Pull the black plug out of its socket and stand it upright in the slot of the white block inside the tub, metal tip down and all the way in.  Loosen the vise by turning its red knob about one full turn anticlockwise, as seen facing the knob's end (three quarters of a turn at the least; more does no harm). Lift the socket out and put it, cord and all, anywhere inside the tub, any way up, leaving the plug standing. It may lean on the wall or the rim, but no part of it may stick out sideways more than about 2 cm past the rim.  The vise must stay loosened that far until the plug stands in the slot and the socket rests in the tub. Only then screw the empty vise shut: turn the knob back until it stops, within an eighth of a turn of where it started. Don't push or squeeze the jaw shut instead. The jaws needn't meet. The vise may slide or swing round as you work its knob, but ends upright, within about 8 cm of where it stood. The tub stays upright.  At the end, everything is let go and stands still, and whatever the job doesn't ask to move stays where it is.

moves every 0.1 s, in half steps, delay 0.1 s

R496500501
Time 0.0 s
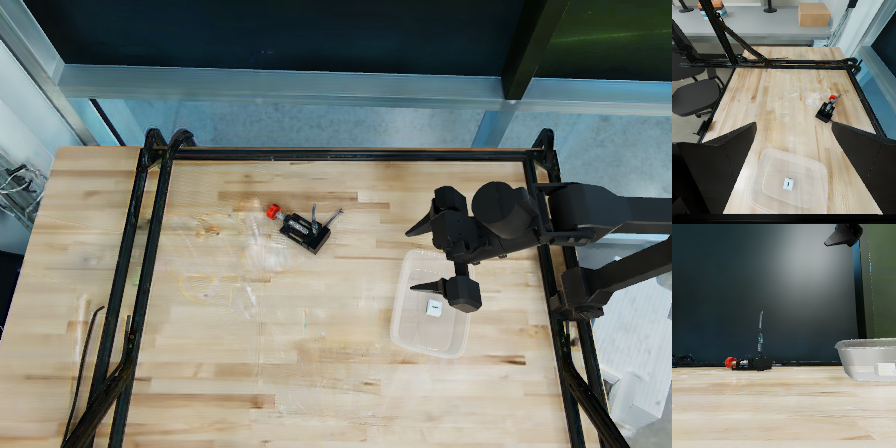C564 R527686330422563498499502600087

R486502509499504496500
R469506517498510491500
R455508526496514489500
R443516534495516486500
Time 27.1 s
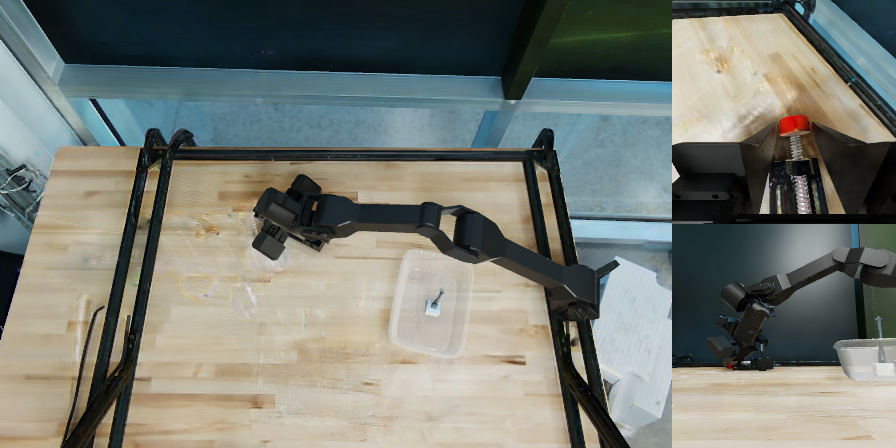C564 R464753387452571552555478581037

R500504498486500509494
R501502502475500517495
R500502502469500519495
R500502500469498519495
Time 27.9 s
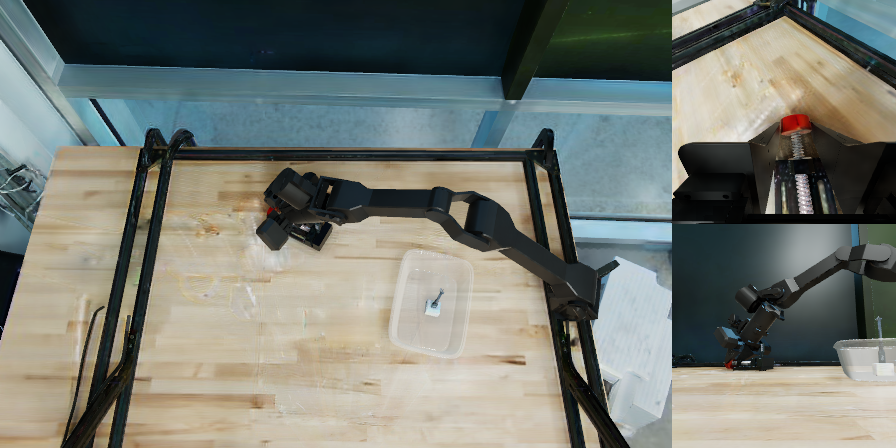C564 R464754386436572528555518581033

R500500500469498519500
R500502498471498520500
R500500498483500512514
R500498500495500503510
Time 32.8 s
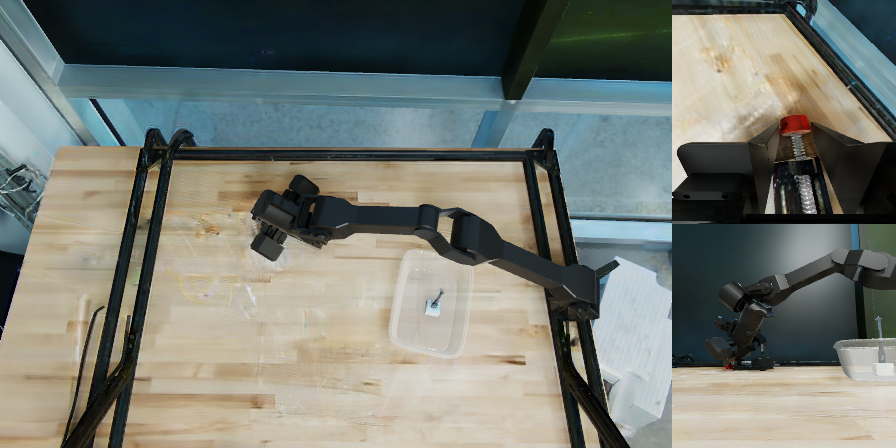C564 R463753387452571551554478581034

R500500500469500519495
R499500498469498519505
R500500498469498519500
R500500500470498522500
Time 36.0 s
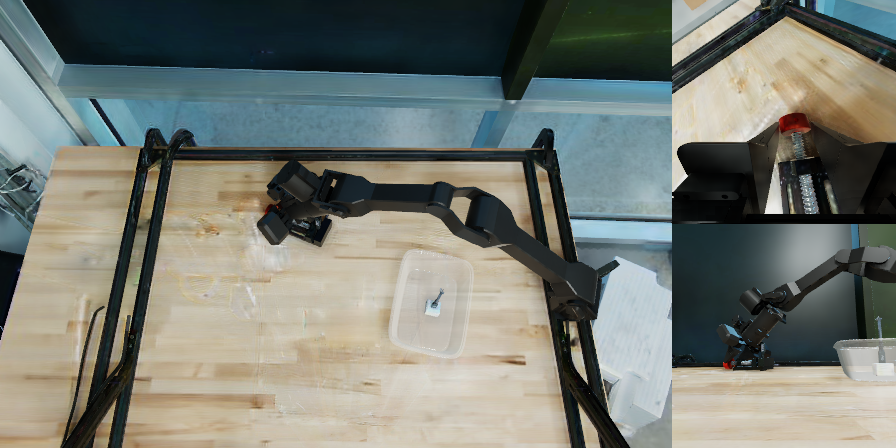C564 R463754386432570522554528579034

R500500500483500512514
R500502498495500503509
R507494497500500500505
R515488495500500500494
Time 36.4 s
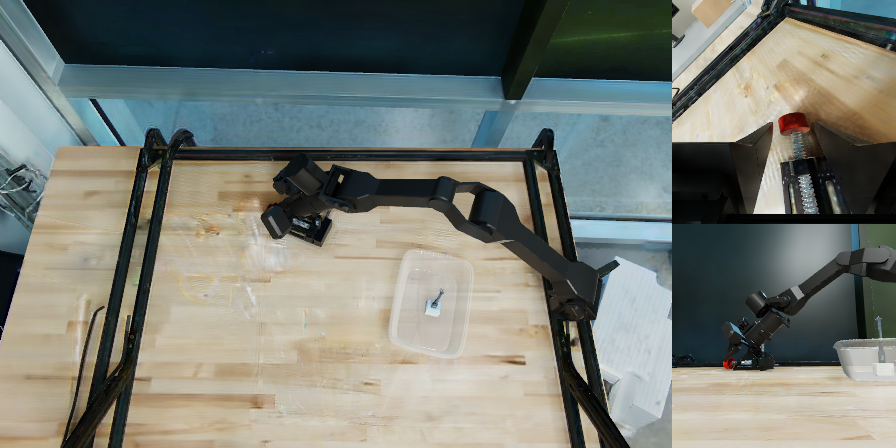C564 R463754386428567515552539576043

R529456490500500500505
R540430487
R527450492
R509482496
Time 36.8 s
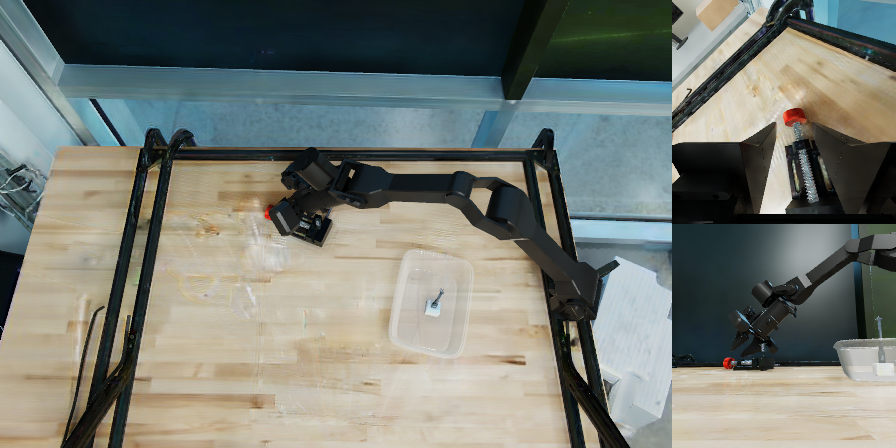C564 R468745384427567515552539576041

hold
hold
hold
hold
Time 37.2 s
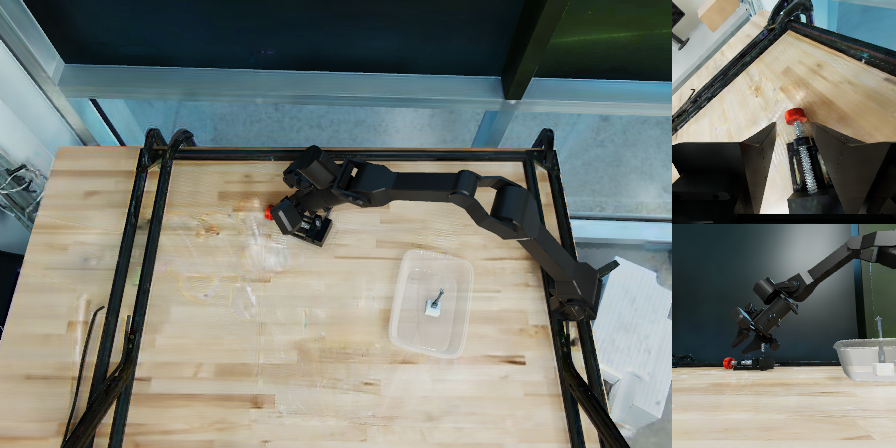C564 R469745384428567515552539575041

R500500498
R506500493500500492500
R510500484502498484500
R516494477503496478500
R525494473504496472500
R532490469506496466500
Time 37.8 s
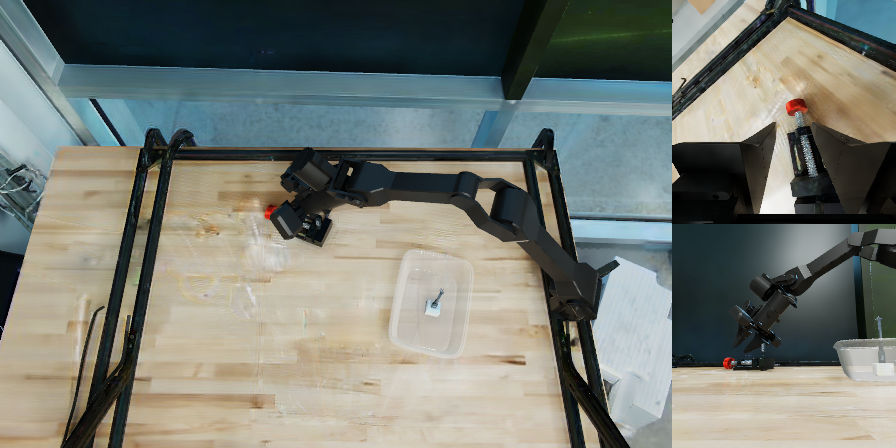C564 R472744381436575515555532577041

R541486466508494465500
R547484466508492465500
R549480466508492465500
R548476470507492469500
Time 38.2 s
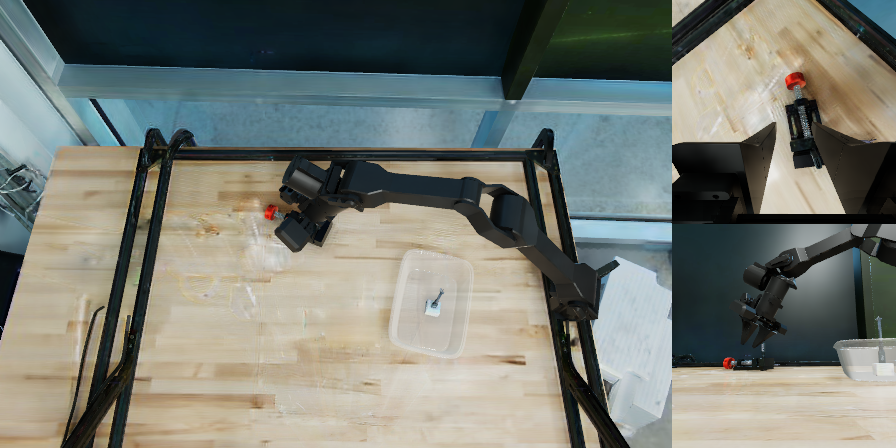C564 R481741374455588516557515581041

R543478475506492473500
R535484482505494479500
R523488489505496487500
R509496496
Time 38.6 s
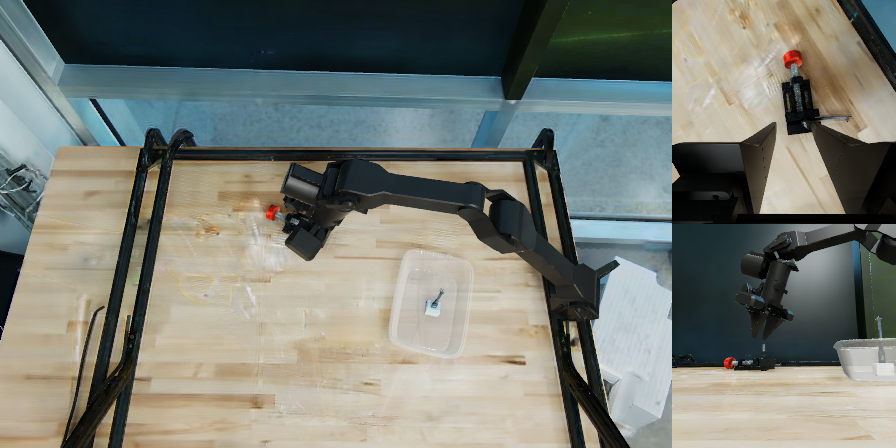C564 R489737370470594518554501584041

hold
hold
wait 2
R502502509500492500500
R504504517500484500500
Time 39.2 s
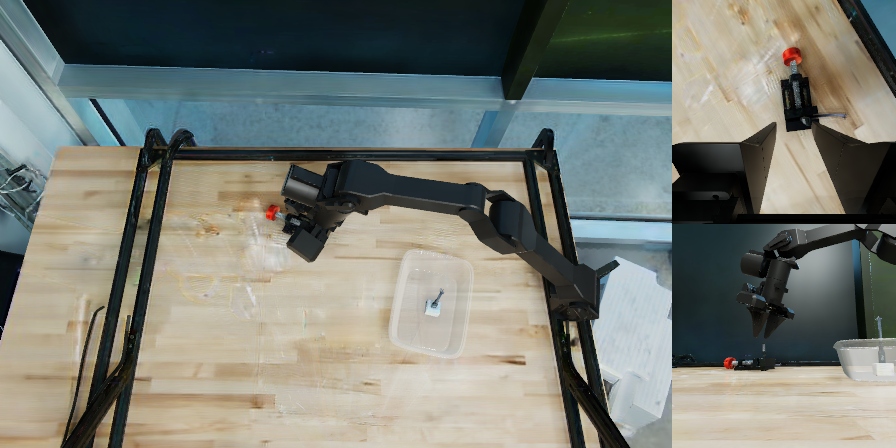C564 R489736370471594519553500585041

R506514520500480500488
R504520517500480500488
R503520513500482500495
R502524509500490500496
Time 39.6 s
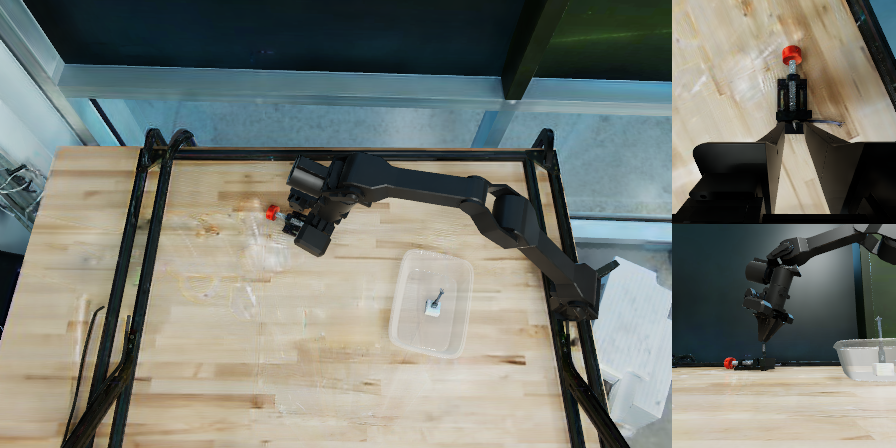C564 R490739373469594514542500591027

R500526502500496500487
R500524500
R500512500
R500506500
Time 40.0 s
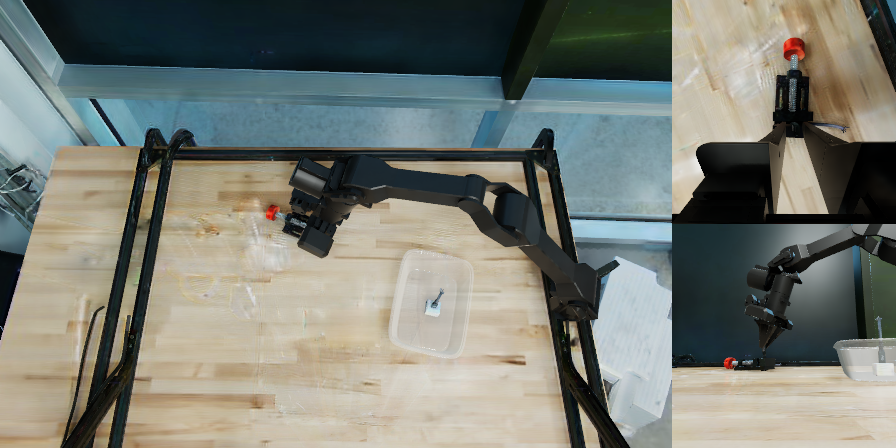C564 R490743374468594513539500592018

R500502498500500500484
R500502500500500500484
R500500500500500500495
hold
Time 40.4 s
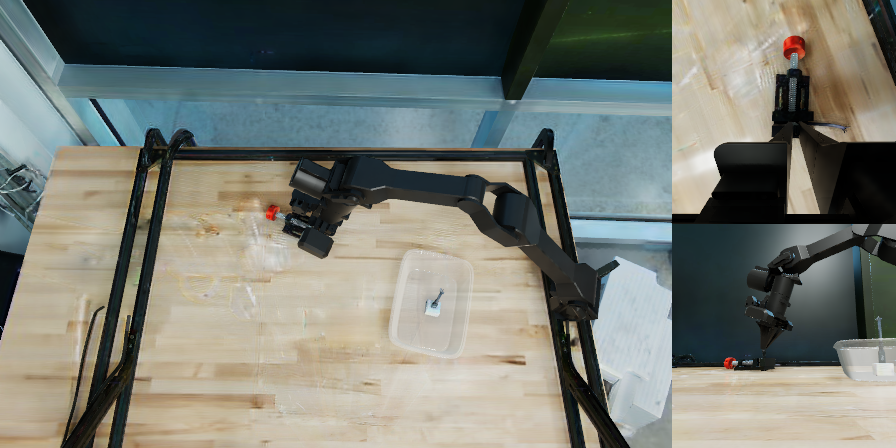C564 R490744374468594513539500592005

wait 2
R500494500
R500486500
R500466498
R500448498
R500448498
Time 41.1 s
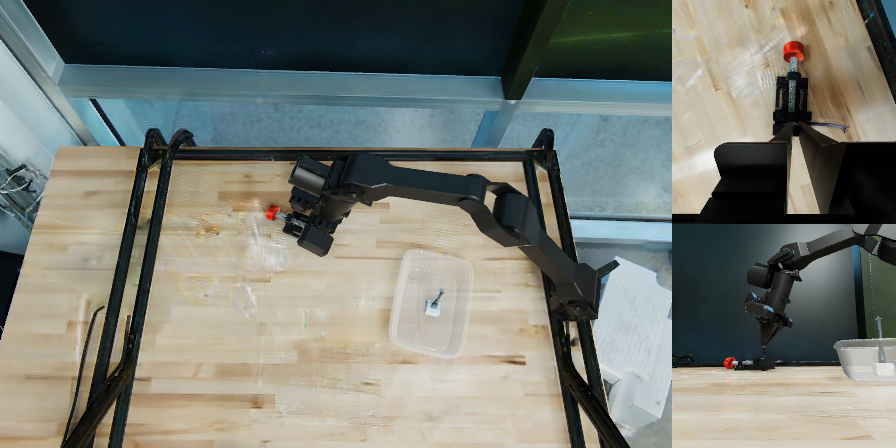C564 R490740374468594513539500592005

R500456500
R500480500
R500494500
hold
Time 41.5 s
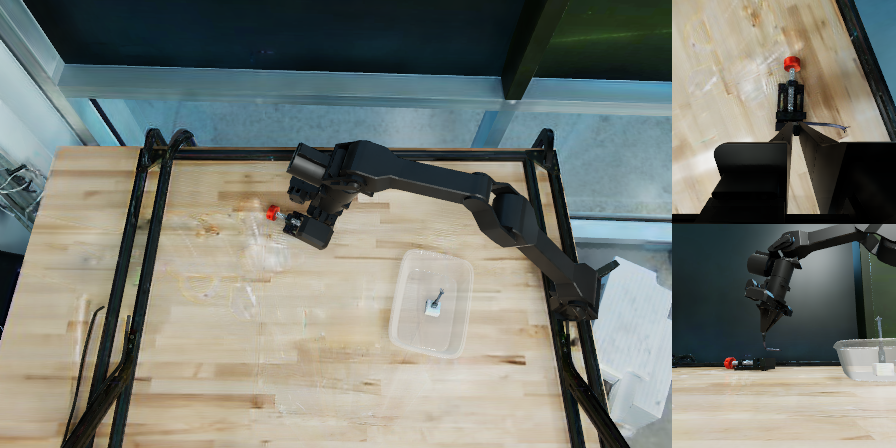C564 R490732374468594513539500592005

hold
hold
R504498491
R512494466499496498496
R523488436497490495496
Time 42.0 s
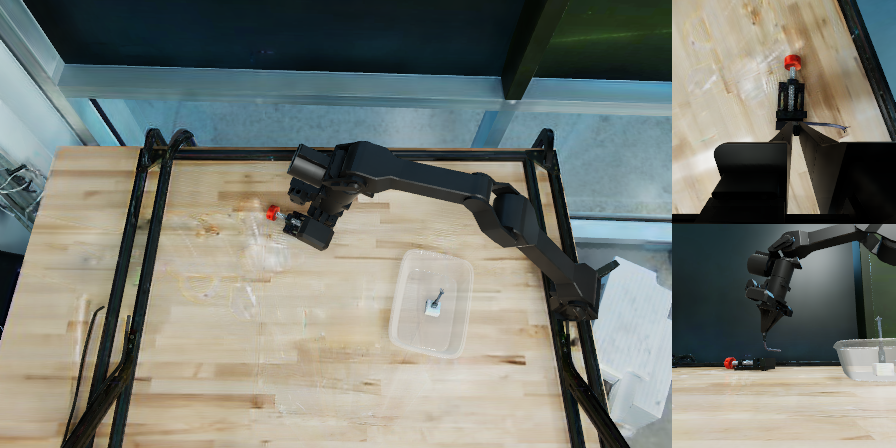C564 R491732372469594513538500592005

R539484406496486493496
R556484386496482491496
R572486377494480490496
R587488377494478490496
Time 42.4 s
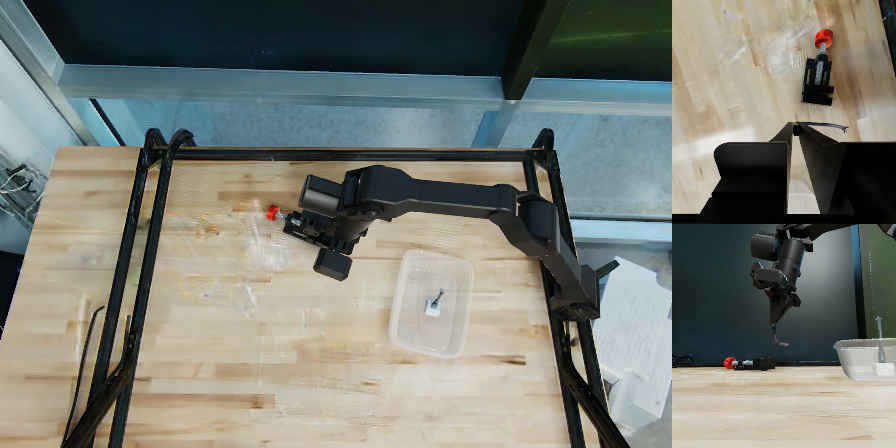C564 R500729353472596508529501596005

R599496386495480488496
R604500397496482489496
R602506415496482489496
R592508433498484491496
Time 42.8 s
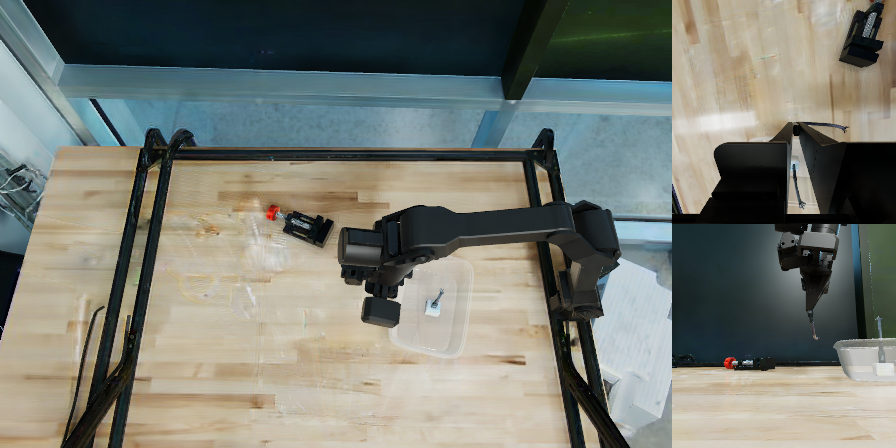C564 R519727331479598501515502599005

R571508453499488494496
R543506473499494496496
R519502490
R504500499
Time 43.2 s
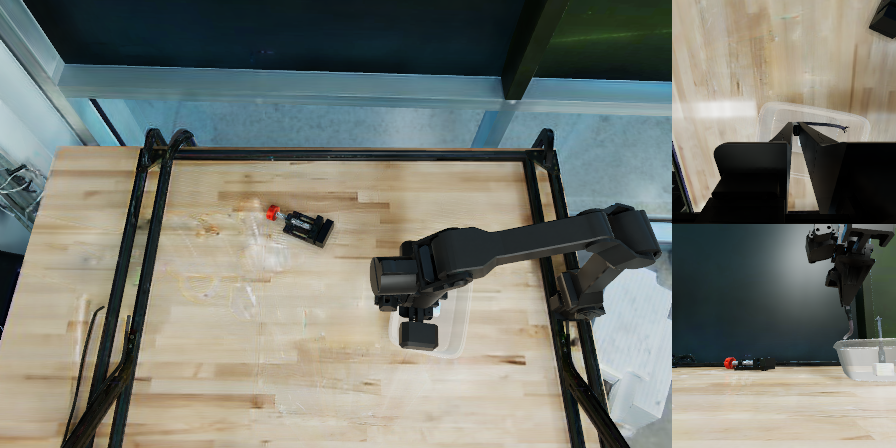C564 R531728323483599499508502600005

hold
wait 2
R500510500
R500522500
R500530500
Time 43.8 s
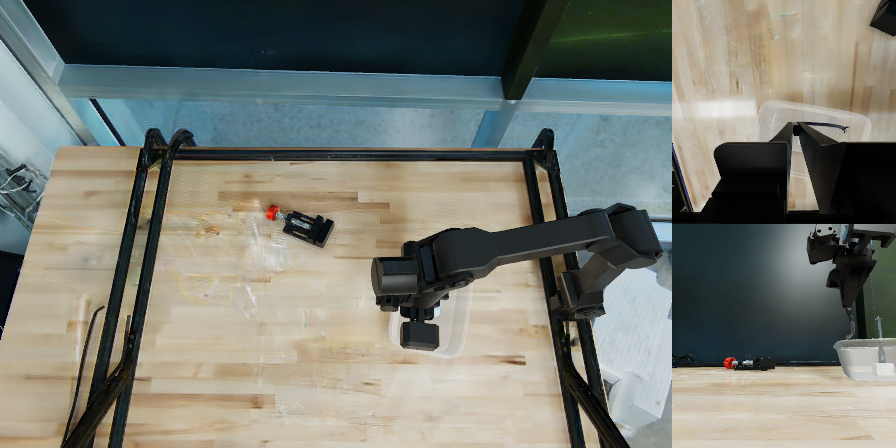C564 R532729323483599499509503600005

R500530498
R502532499
R502532500
R502522500
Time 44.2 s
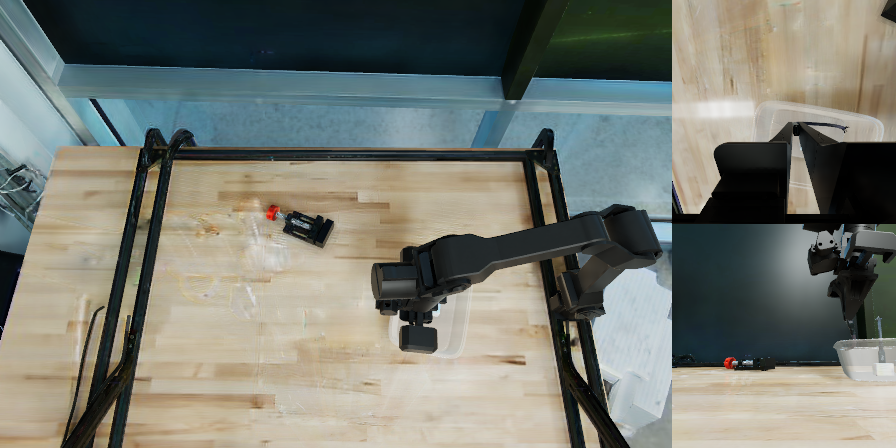C564 R532735323483599499509503600005

R500518500
R500524500
R500532498
R500530498
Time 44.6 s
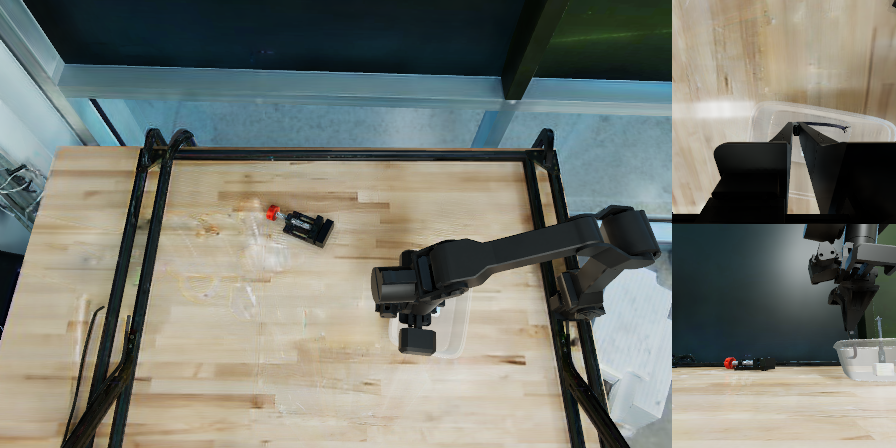C564 R532740323483599499509503600005

R502528500
R500526500
R500518500
R500508500
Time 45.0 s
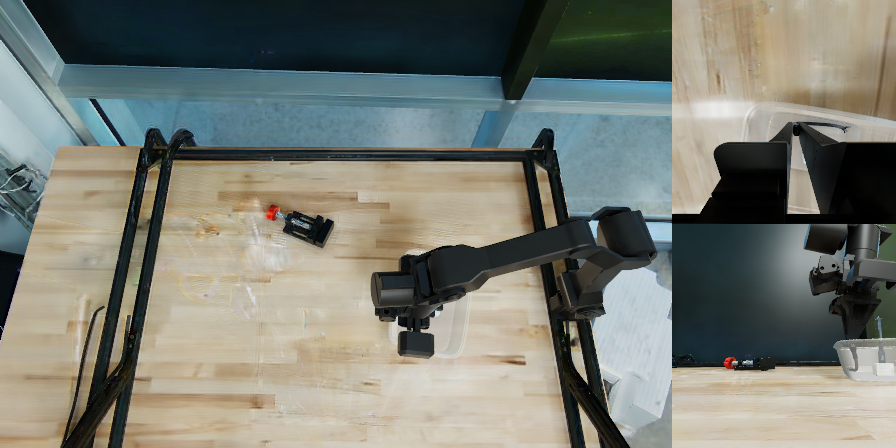C564 R532745323483599499509503600005

hold
R502504500500500500516
R500502500500500500516
R500502500500500500514
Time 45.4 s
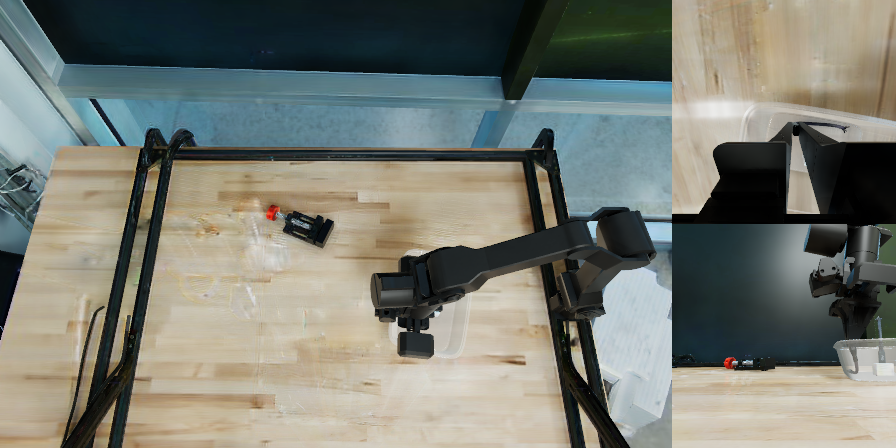C564 R532746323483599499509503600015

hold
hold
hold
hold
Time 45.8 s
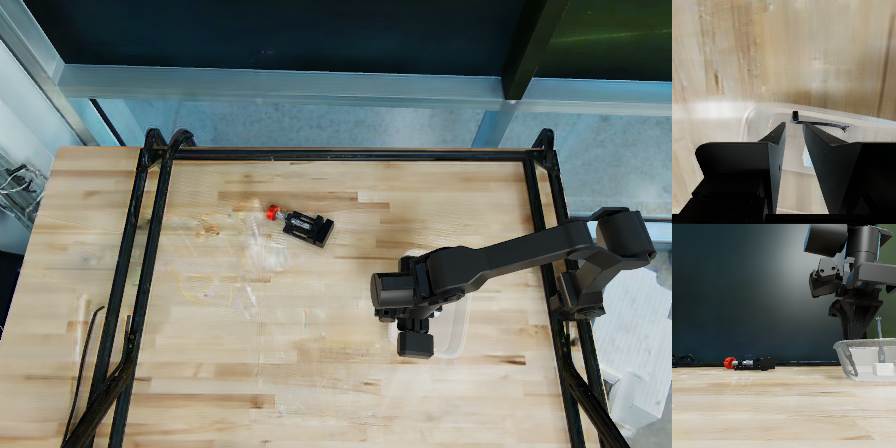C564 R532746323483598499509503600020

R504488499
R506478499
R504448501500500500523
R506426501500500500523
R502446500500500502511
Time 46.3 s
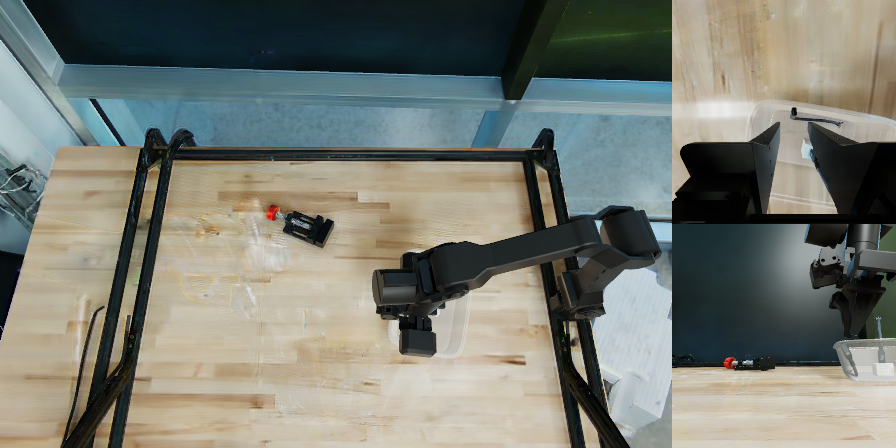C564 R533739323483599499509503600039

R502482499
hold
hold
hold
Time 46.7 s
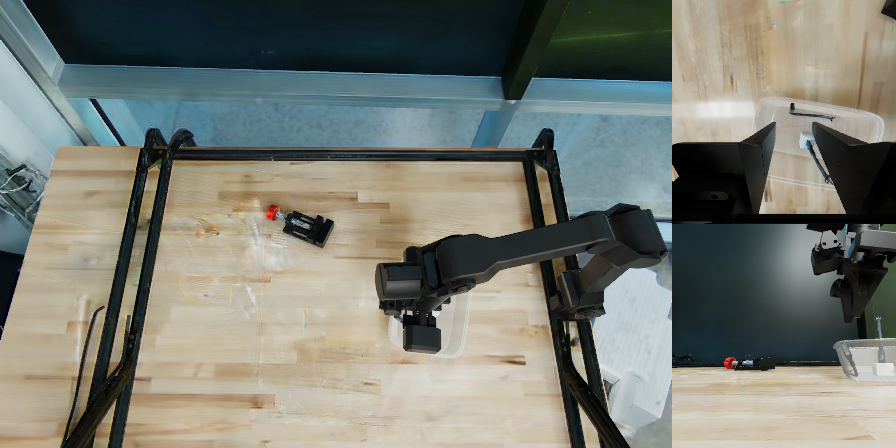C564 R533734323482598499509503600041

R485502505500502502500
R447504516495510511500
R395504537489518522500
R351506566484526531500
R323510596483532539500
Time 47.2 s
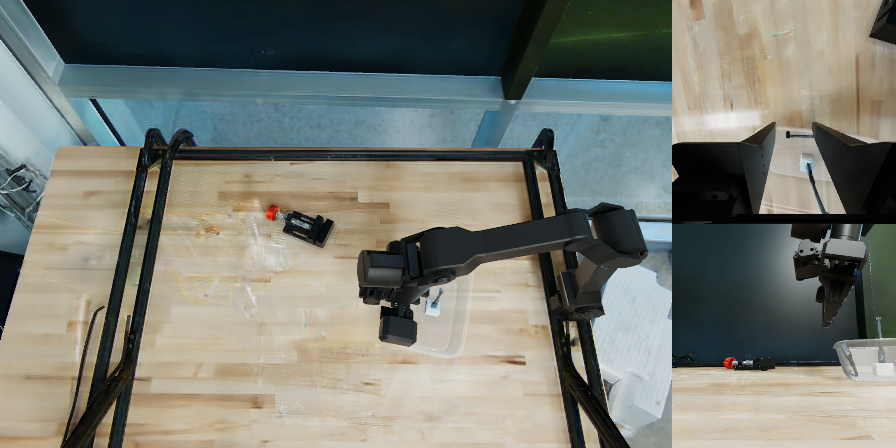C564 R519736328473596496517509598041

R316512625483534545500
R326512654486534550500
R349514672490532549500
R379514675493528546500
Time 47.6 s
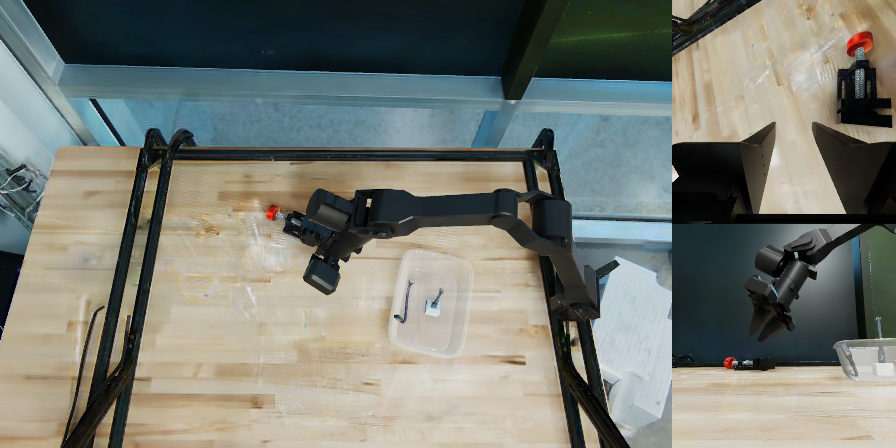C564 R484740354444583496534527590041

R413514660495522538500
R443510626499516529500
R468504577500510518500
R487502530500504508500
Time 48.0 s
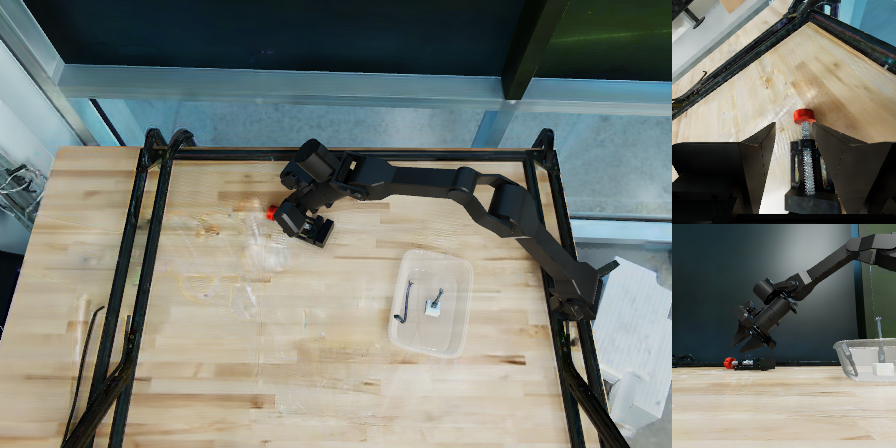C564 R467744383426567505539538584041

R495500503
hold
hold
hold
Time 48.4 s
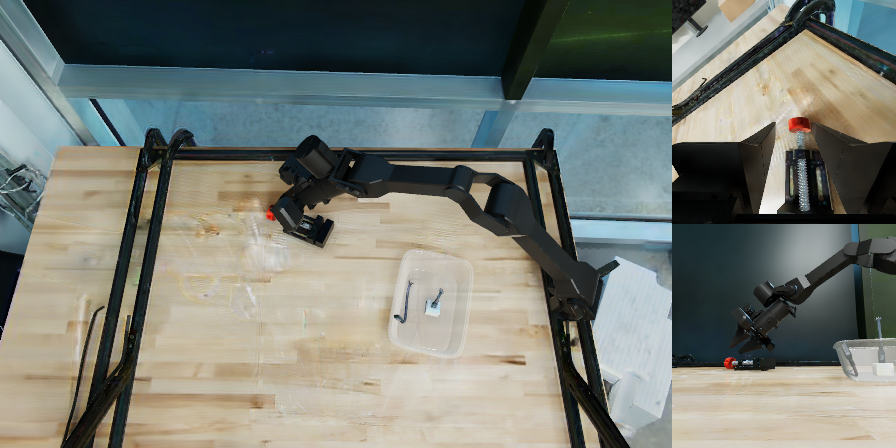C564 R466744385424565505539539583041

hold
R500510502
R500522502498502500500
R500522500
R498522500
R496520499
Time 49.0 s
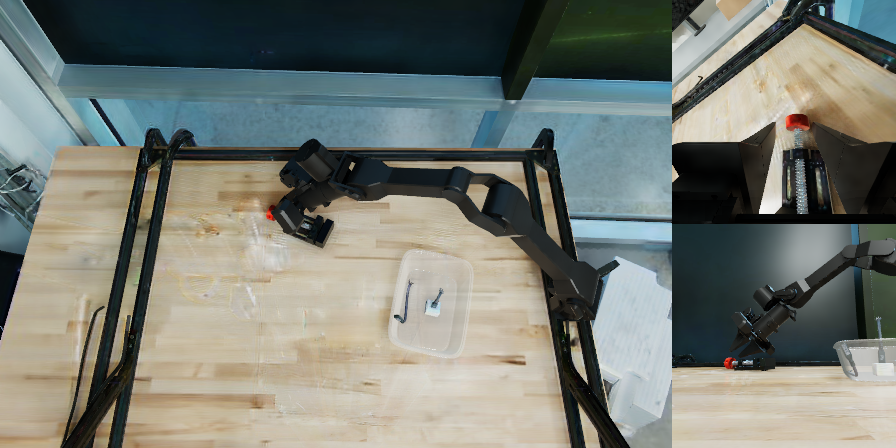C564 R466747385425566505540540583041

R496524501498502500500
R496522501
R498514501
R494512501
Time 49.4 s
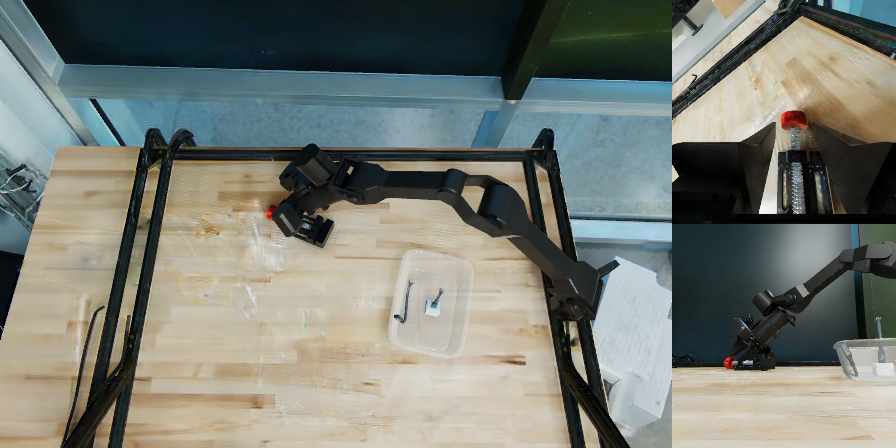C564 R466752385425566505541540582041

R489510502
R488510499
R490510500
R492506500
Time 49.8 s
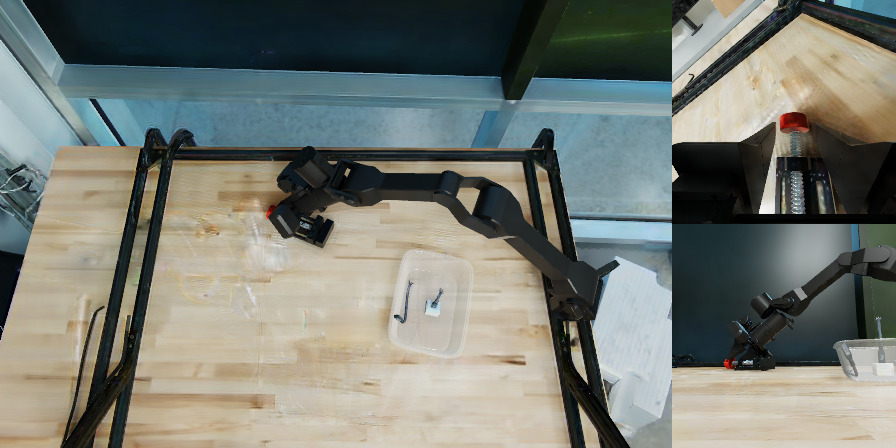C564 R464754385425566505541540582041

R496504499
R500500500500500498486
R500502500500500498486
R500502500514500493495
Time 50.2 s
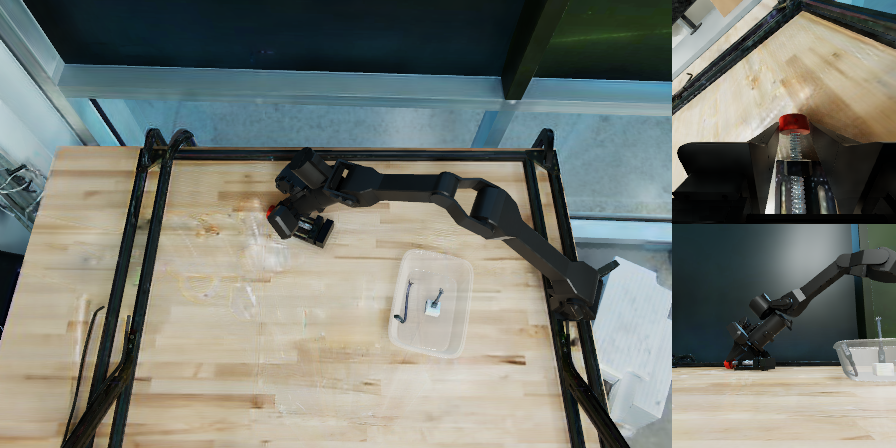C564 R463754385425566505541540582033

R500502500526502486500
R500500502535502484500
R500500502535502484500
R498500500535500484506
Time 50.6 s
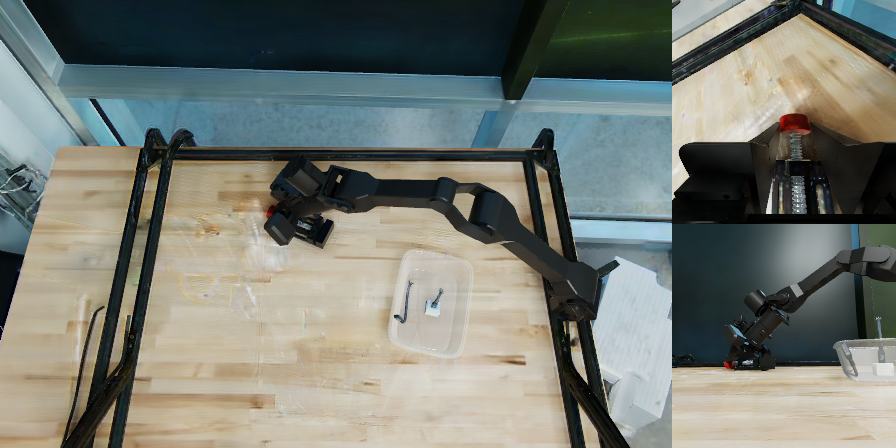C564 R463754386431570517544521587033

R500502500533500483500
R500500500533502483500
R500500500535502484500
R501500502535502484500
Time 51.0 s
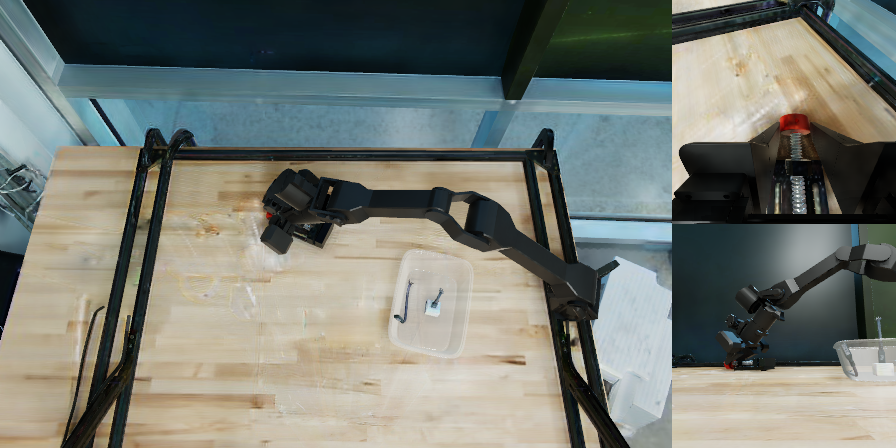C564 R464754386439572534544495590033

R501500502533502483500
R501500502533502483500
R500500502535500484500
R500500502521500491514
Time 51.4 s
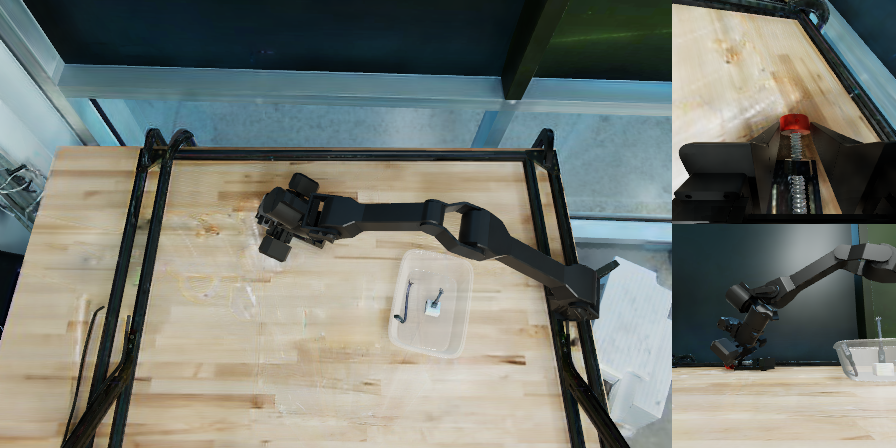C564 R464753387448568551542469585033

R500500500505500497510
R500500500484500508506
R500498502472500514495
R498500500467498517506
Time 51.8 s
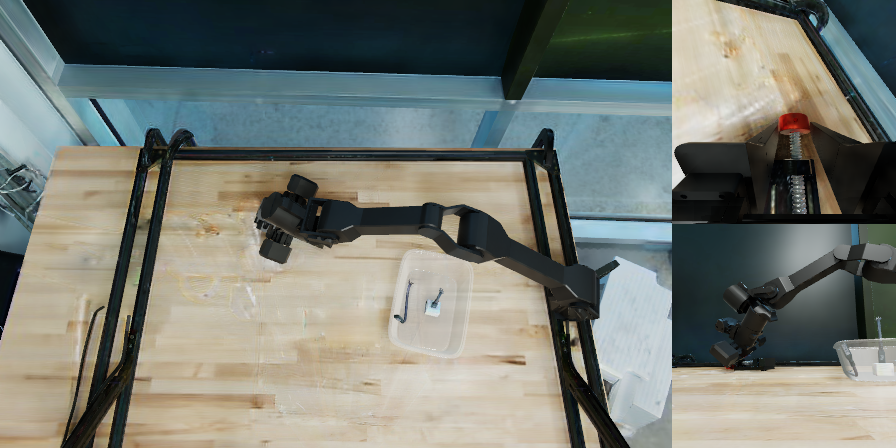C564 R464753387448569550542469585040

R499498498467498517500
R500500498465498516500
R500498500465498516500
R498498500467498517500
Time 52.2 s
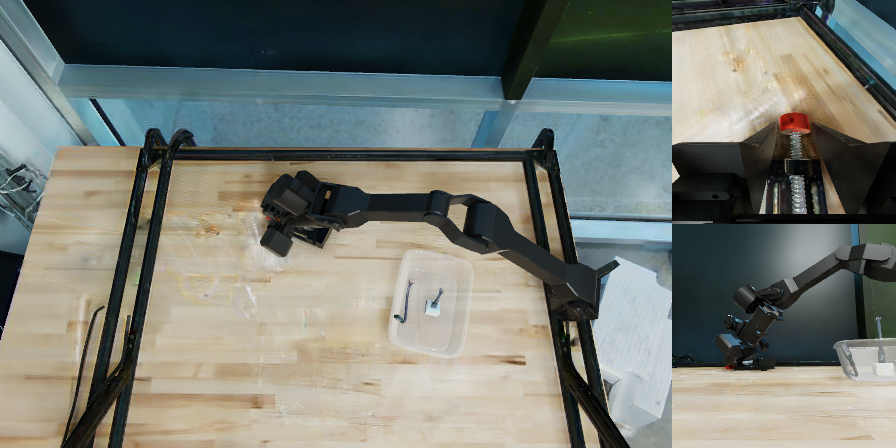C564 R464754386439572534544495590041

R498498500467500517500
R499500498465498516500
R500500498465498516500
R500498498465498516500
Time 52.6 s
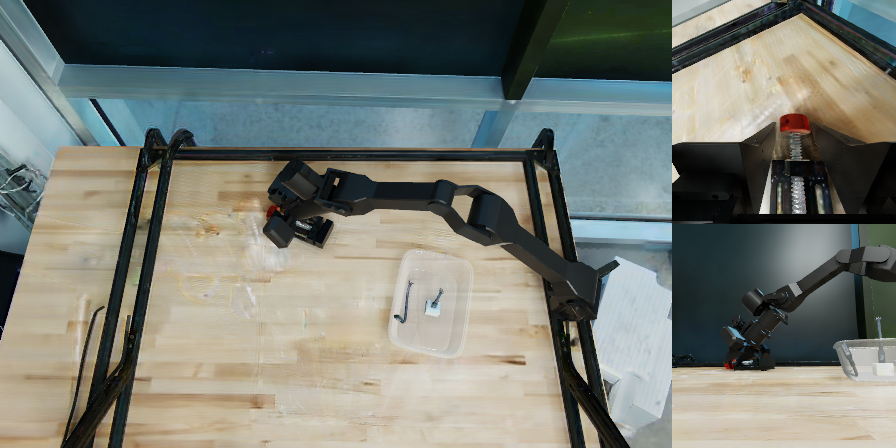C564 R463755386431571517543521588041

R499498498465498518500
R498498500481500510487
R500500498495500503487
R500500500514500493495
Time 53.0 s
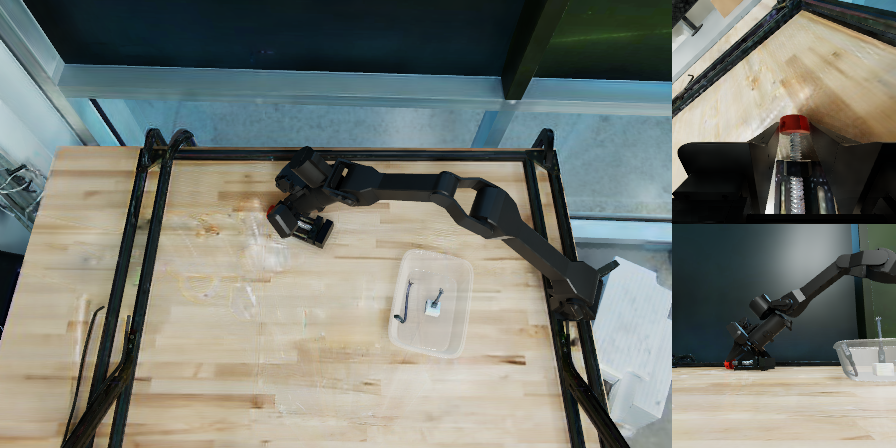C564 R463754386425566505541541582033

R500500500528500486500
R498498500535502484500
R502502500535502484500
R500500500533502483506
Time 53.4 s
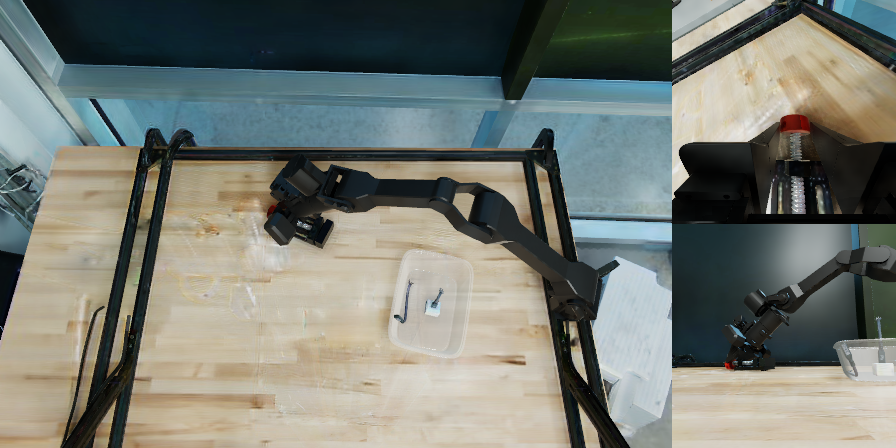C564 R463754386431570517544521588033

R500500502533502483500
R500500502535502484500
R500498502534502485500
R500500500535500484500
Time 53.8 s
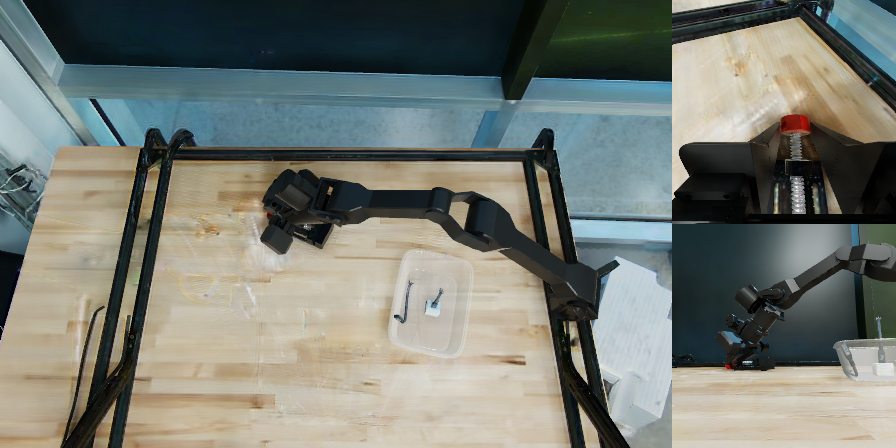C564 R464754386439572534545495589033

R500500500533500483500
R501500502533502483500
R501500502535502484500
R500500500521500491514
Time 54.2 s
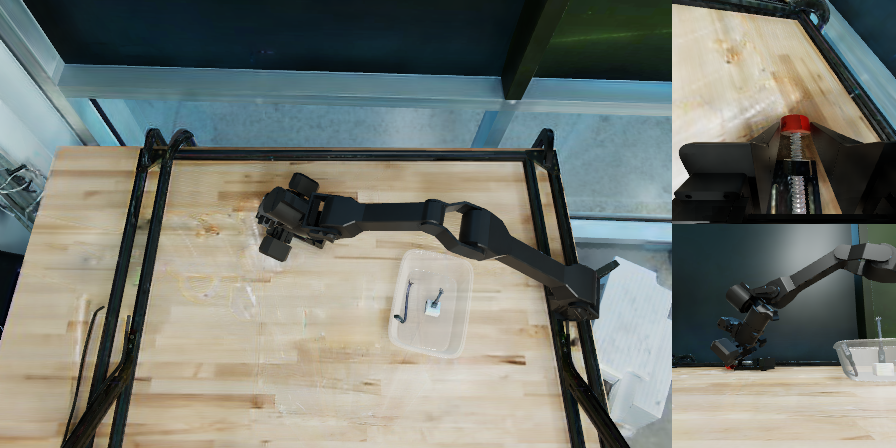C564 R464753387447568550542469585033

R500502500505500497510
R498502500484500508506
R500498502472500514495
R500500498465498516506
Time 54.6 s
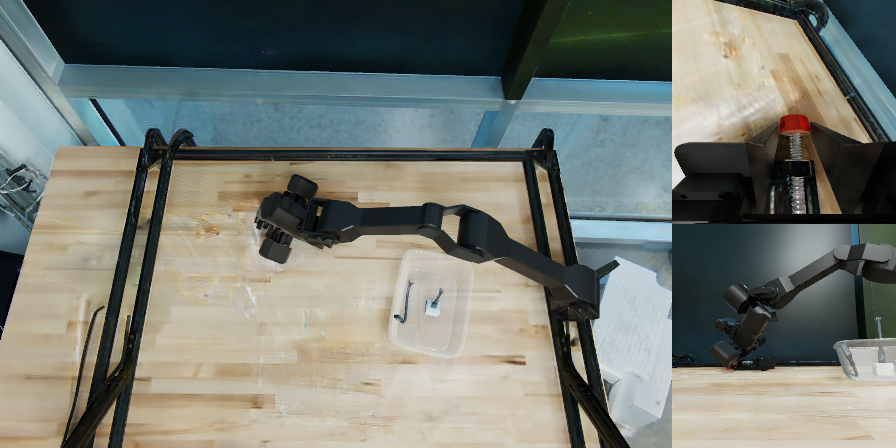C564 R464753387447568551542469585040

R499498498465498516500
R498498500467498517500
R500500500467500517500
R500498500465500516500
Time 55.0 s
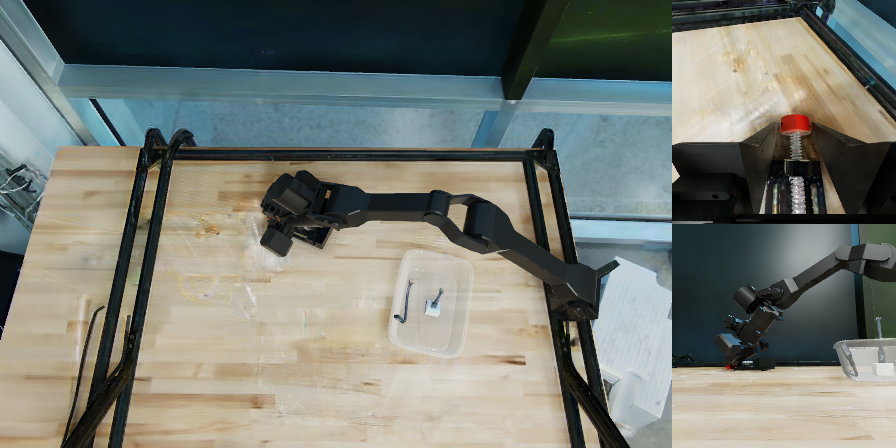C564 R464754386439572534544495590041

R500500498465498516500
R499498498467498519500
R499500498467498517500
R498498500465498516500
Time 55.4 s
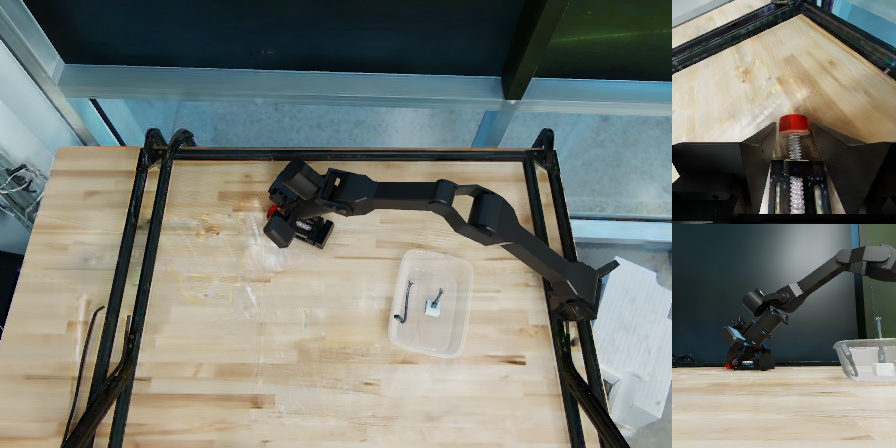C564 R464755386431570517543521588041

R500496500465498516500
R500498498479500509487
R500502498495500503487
R499498498516500493495
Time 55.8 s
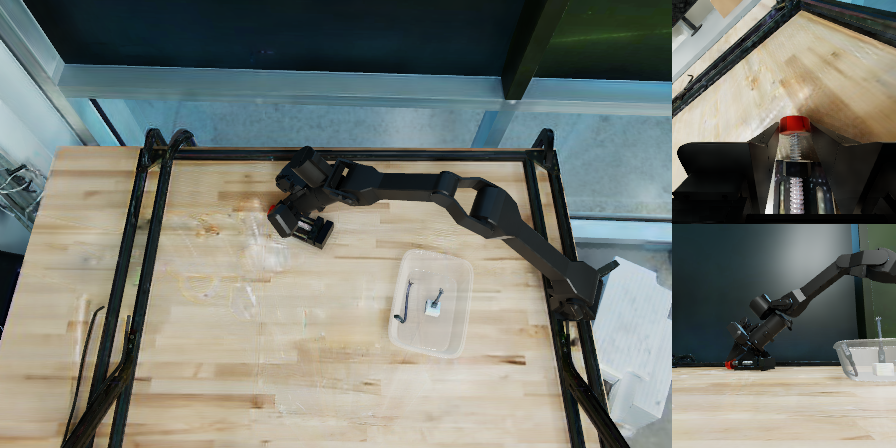C564 R463754386425566505541541581033

R500502500528502486500
R500500500535502484500
R500500500533500483500
R500500502533500483506
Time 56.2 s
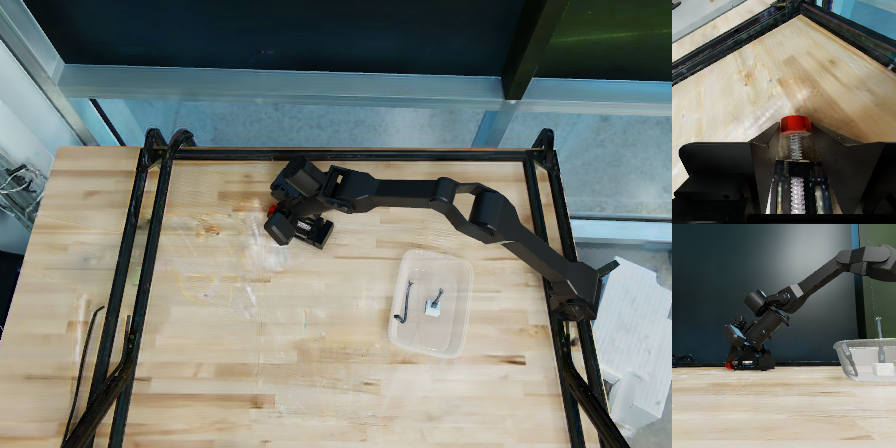C564 R463754386431570518544521587033

R500500500535500484500
R500502500535502484500
R500502502533502483500
R500500502533502483500
